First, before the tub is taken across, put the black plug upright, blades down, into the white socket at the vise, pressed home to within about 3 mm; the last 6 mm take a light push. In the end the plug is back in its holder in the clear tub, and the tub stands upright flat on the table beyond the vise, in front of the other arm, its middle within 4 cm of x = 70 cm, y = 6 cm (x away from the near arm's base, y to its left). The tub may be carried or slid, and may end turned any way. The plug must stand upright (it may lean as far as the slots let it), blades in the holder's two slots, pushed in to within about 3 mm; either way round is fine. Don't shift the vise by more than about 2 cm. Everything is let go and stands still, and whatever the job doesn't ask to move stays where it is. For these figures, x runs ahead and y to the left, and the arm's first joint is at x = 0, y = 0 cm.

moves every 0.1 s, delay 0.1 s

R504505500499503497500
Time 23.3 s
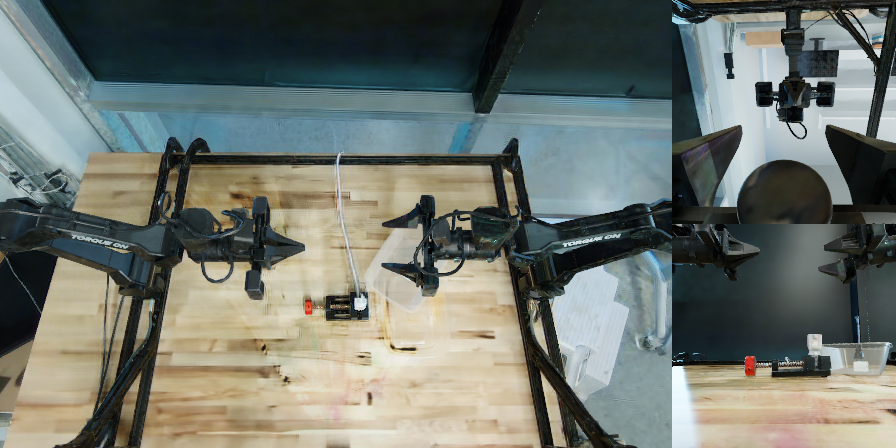C564 R524691330401509506494498400080

R508510500498506495500
R514518500496510491494
R518524501494513489494
R521526502494514487492
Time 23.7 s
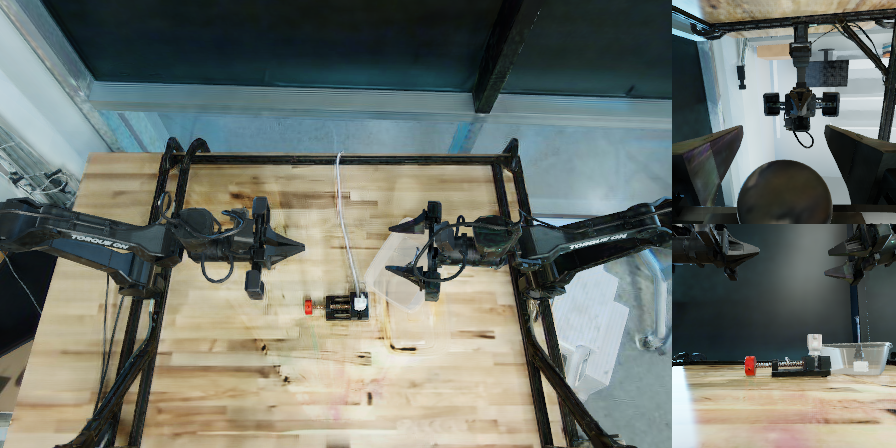C564 R528695329403518514485495401077

R521526501494514487495
R521526501494515487494
R521526500494515487500
R521525500494515487493
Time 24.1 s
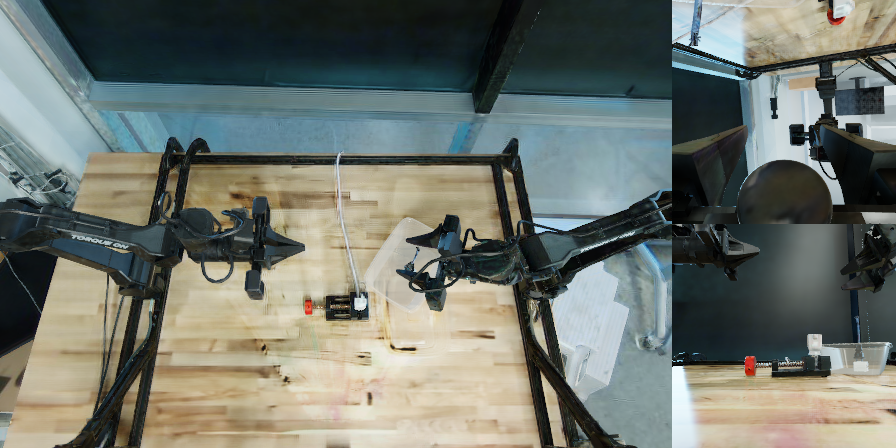C564 R537706329412537531464492407068

R521526501494515487495
R521525501494515488493
R521526500494514487500
R521525500494514487493
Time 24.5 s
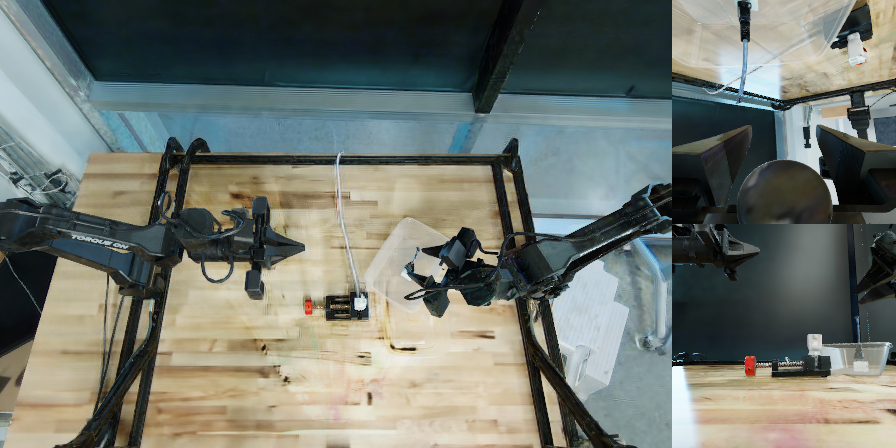C564 R546716329428554544444493417060

R520525500494514488500
R512515500497509493500
R507514502498506495500
R505516502498505495500
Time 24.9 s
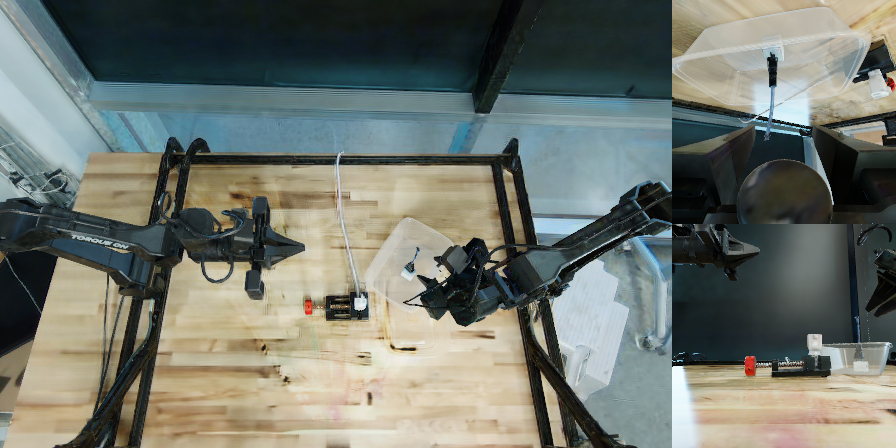C564 R552724329444566550431496428055

R506518503498506494500
R505514502498504496500
R502510502499502498500
R499509501
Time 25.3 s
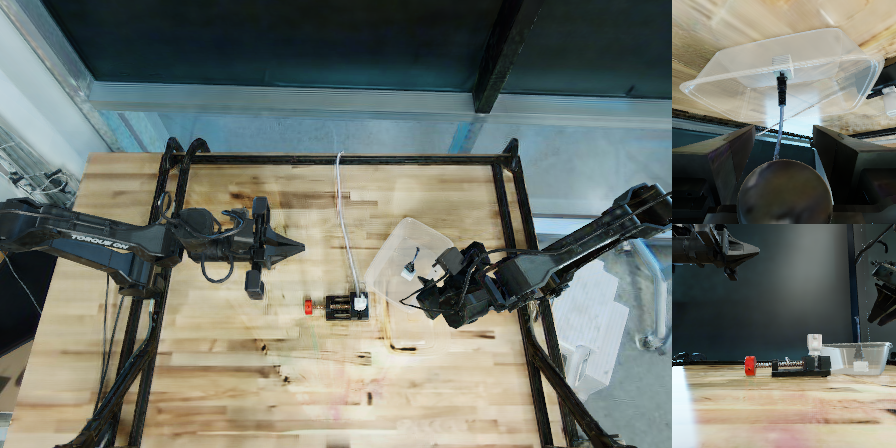C564 R554729330451570552426498433055

R499508502
R499507502
R500507502
R499506501
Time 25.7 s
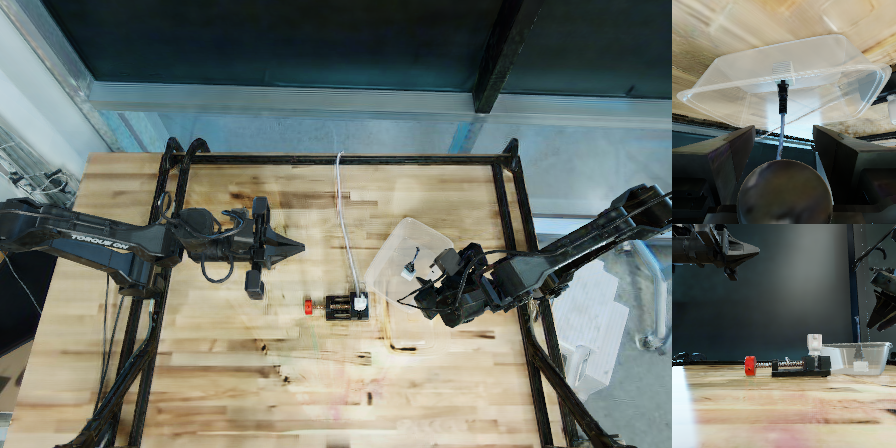C564 R553732331452571552426499433055

R499506501
R500504501
R501502501
hold
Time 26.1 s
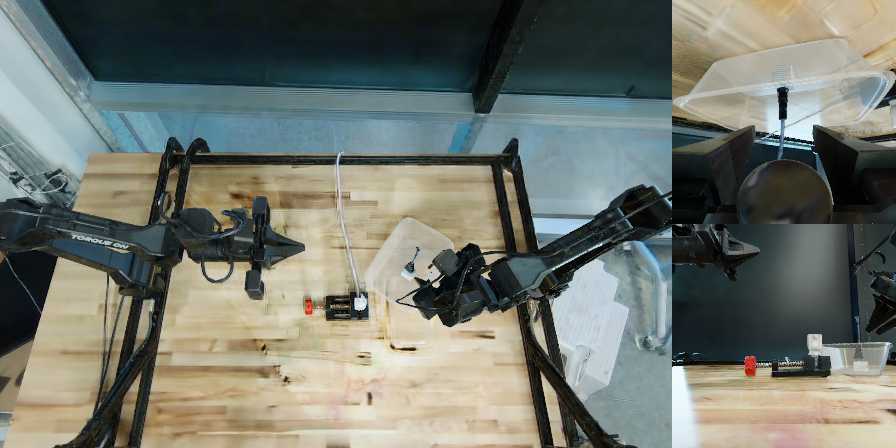C564 R553734331452571552426499433055

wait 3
R495508505
R490516510
R488518511
R490516509
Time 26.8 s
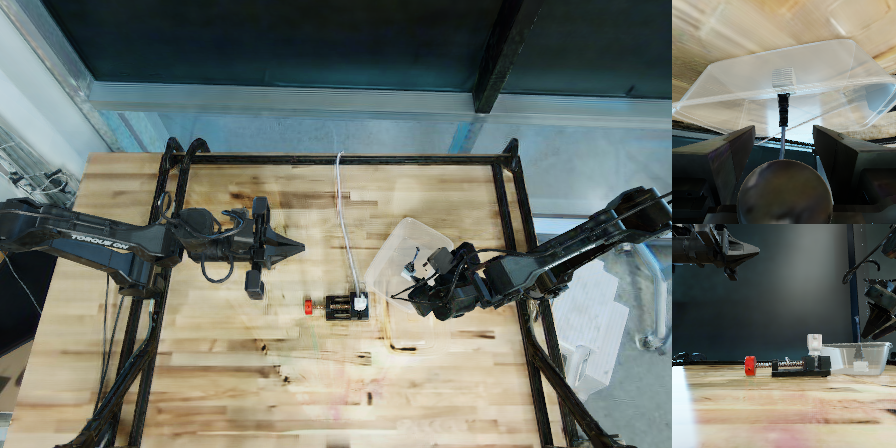C564 R551738334452571552426499433055

R492513507
R494510506
R496508504
R497507503500500500477
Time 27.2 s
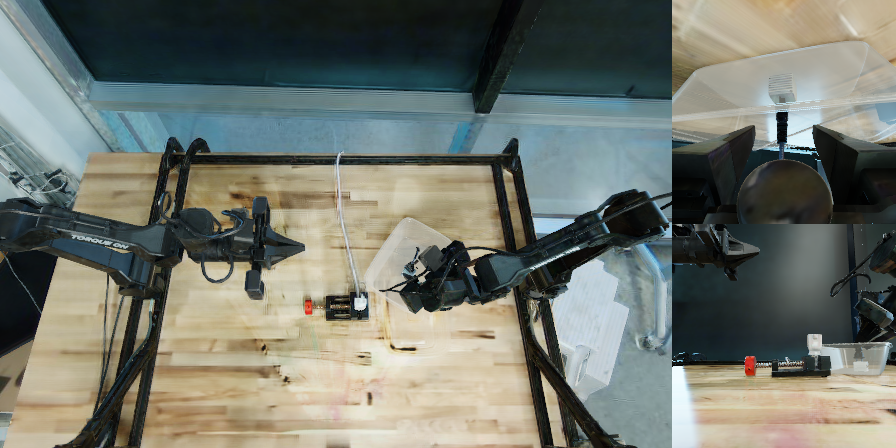C564 R548743337452571552426499433055

R497506503500500500477
R498505503500500500486
R498506502
R498506502
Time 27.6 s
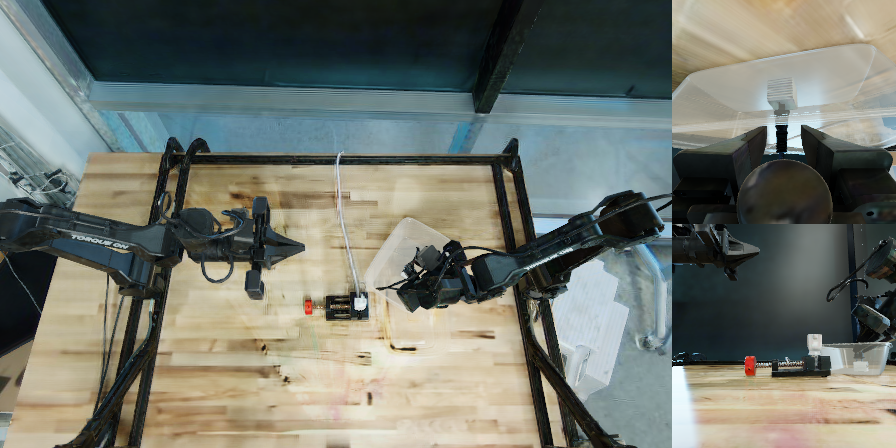C564 R547745338452571552426499433032

R498505502
R499503502500500500468
R500501501500500500468
R500501500500500500480
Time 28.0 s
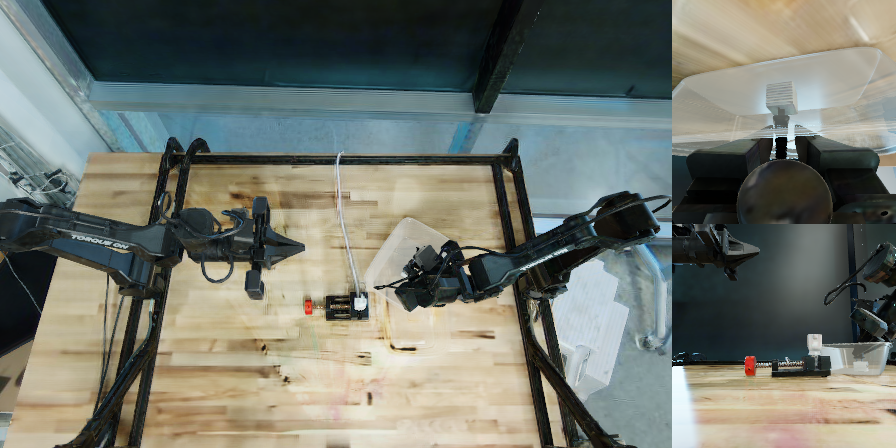C564 R546746339452571552426498433016

R500501500500500500488
R501500500500500500488
R500500500500500500488
hold
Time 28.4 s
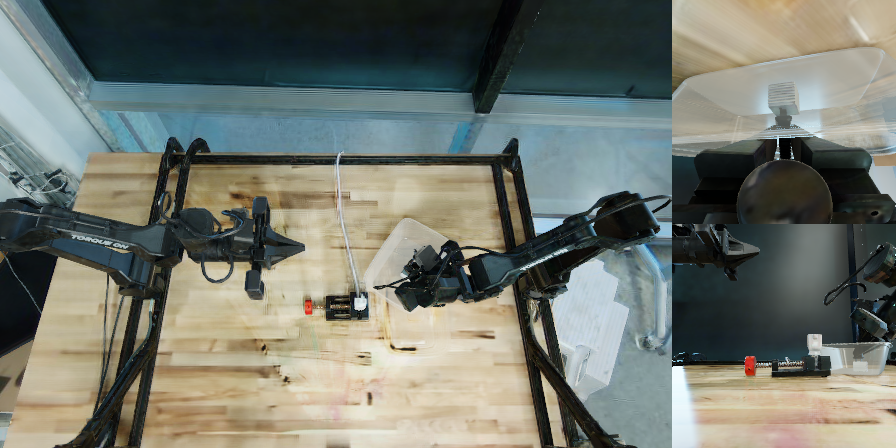C564 R546746339452571552426498433013

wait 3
R500493500
R500487500
R498478499500497500490
R497474497500493500490
R491466492500488500490
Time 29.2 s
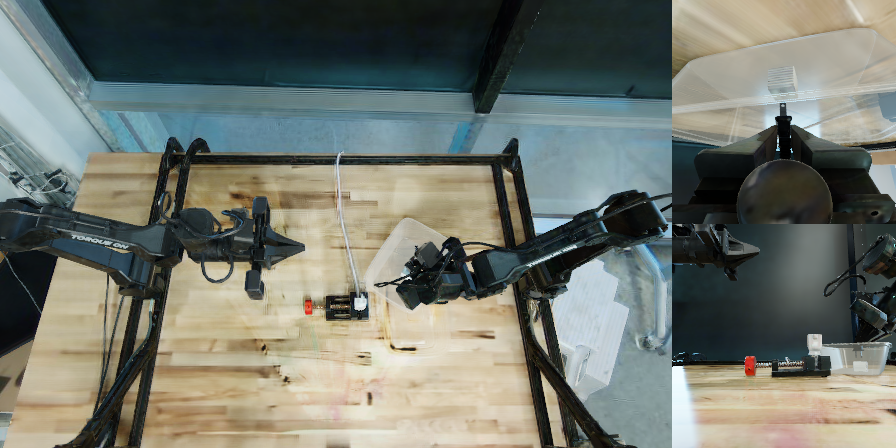C564 R546741338450571550428499431013

R486461488500484501490
R480471485500481501490
R478485483500481500490
R475494480500481500490
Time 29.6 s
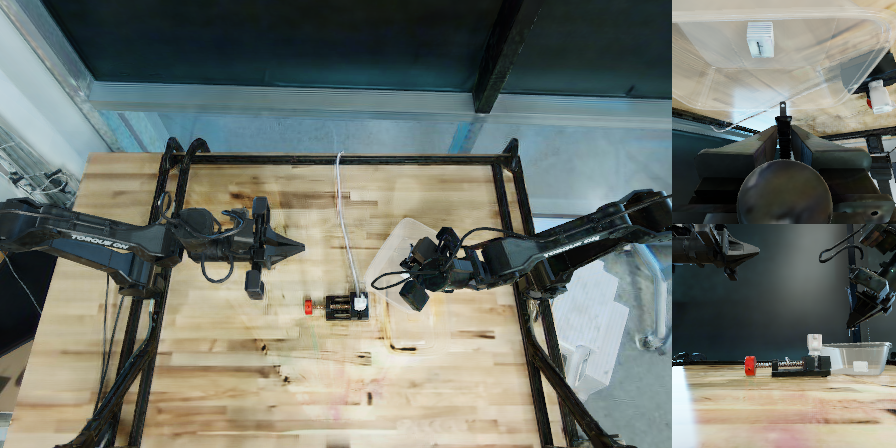C564 R540729334440571538445498416013

R473495478499481501490
R472496478499481501490
R472497478500481501490
R473497479500482501490
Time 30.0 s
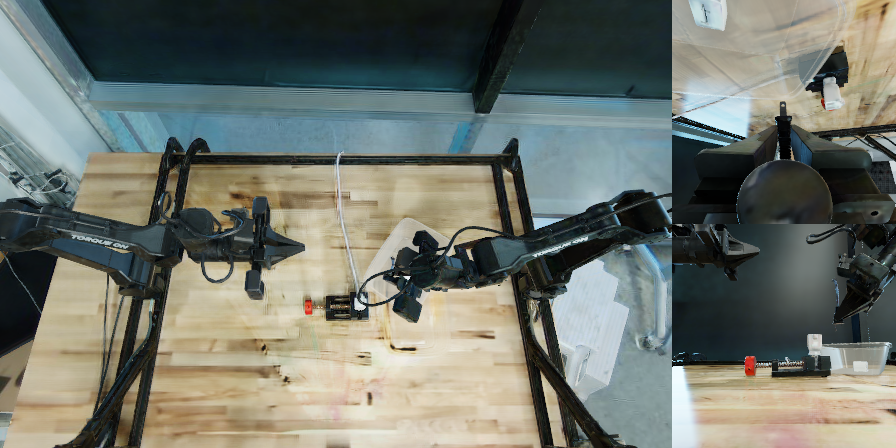C564 R529728325432571520469497405013

R477497481500484500490
R483497486500488500490
R486499488500490500490
R488500490500491501490
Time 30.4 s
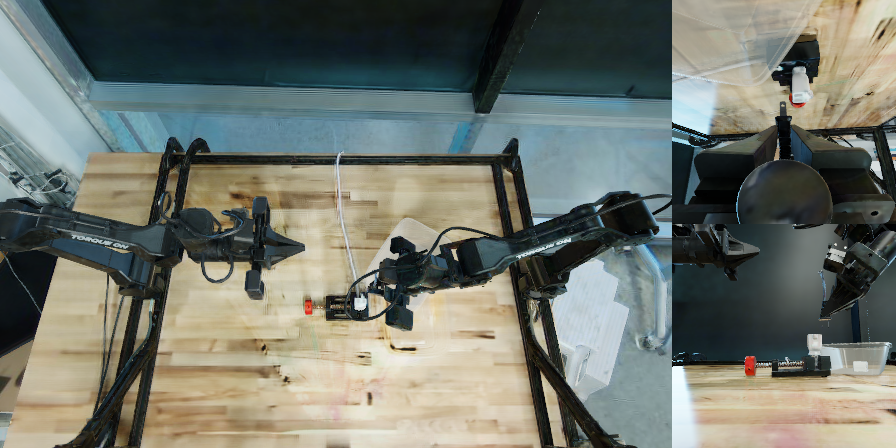C564 R521727319430571506489497401013

R489500492500492501490
R491500494500494500490
R495499496500497500490
R497501497
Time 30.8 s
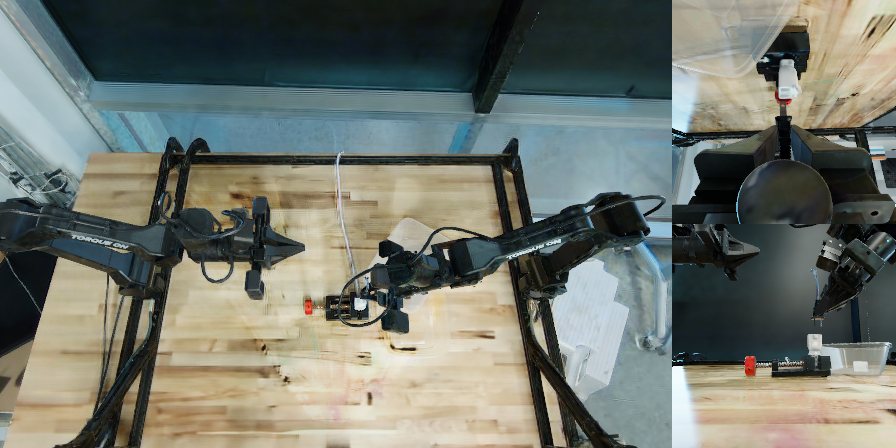C564 R517727316429570498499496400013

R497503497
R497504497500499500490
R497505498
R497504498
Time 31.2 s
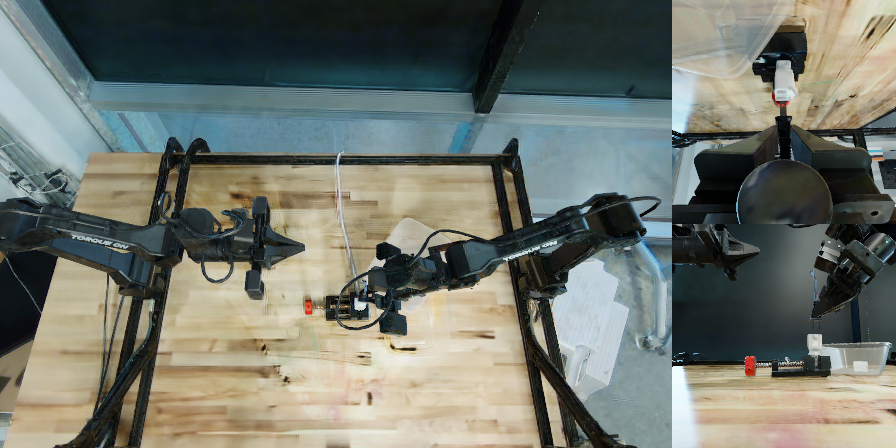C564 R516729315429571498499497400013

R497503498
R499502499
hold
hold
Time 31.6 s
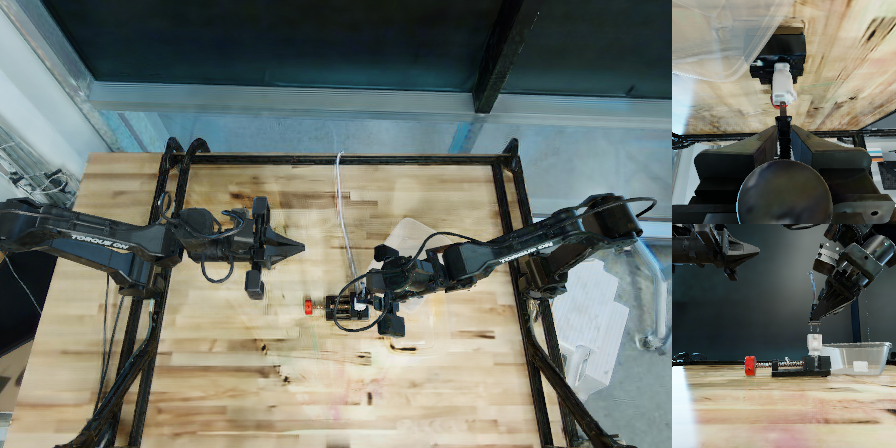C564 R515730314429571498500497400013

hold
R500501499
R500503500
R500504500
R500505500
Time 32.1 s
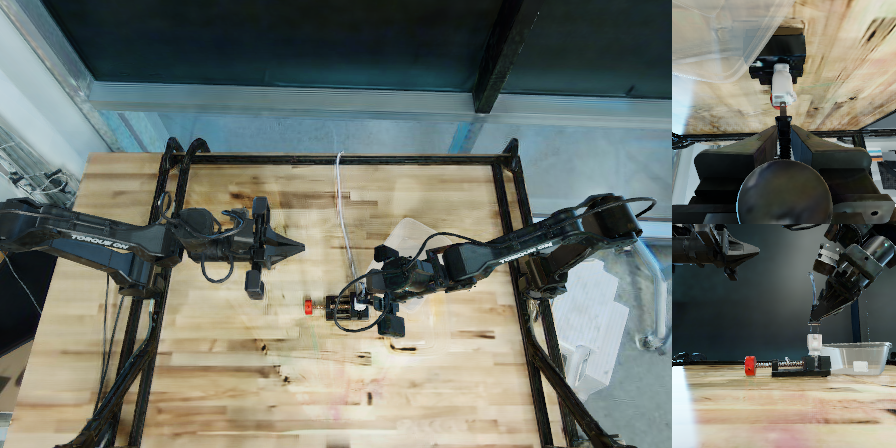C564 R515730314429570498500497400013

R499504500
R499504500
R500503500
hold
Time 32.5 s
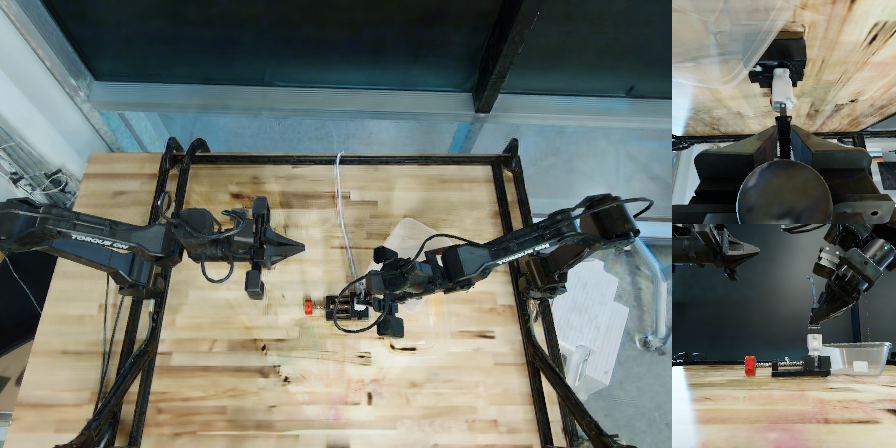C564 R515732314429570498500497400013

hold
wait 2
R500503500
R500504500
R500505500
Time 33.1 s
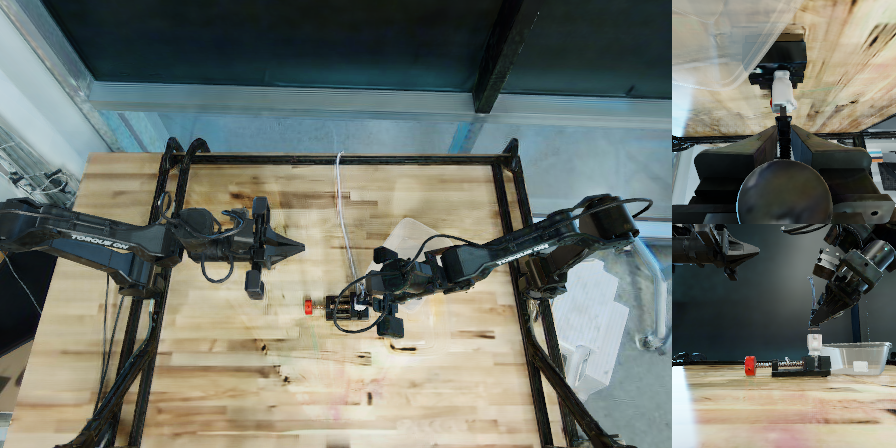C564 R515733314429570498500497400013

R500505500
R500505500
R500506500
R500504500
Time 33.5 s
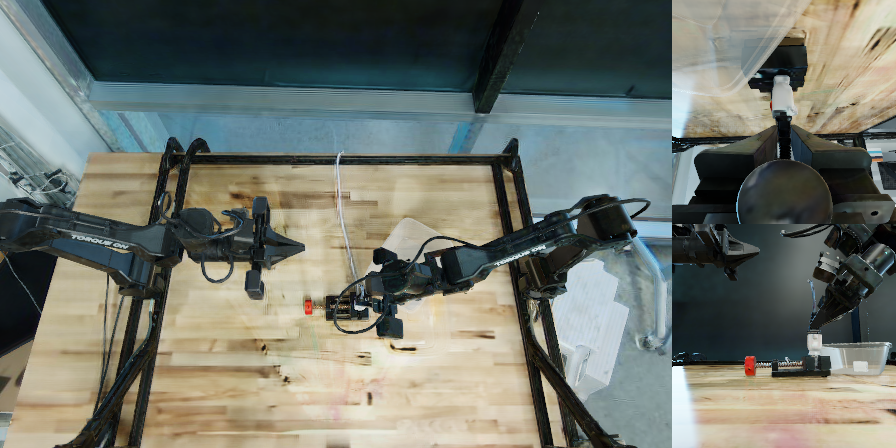C564 R515734314429570498500497400013

R500502500
hold
hold
R500493500
R500486500
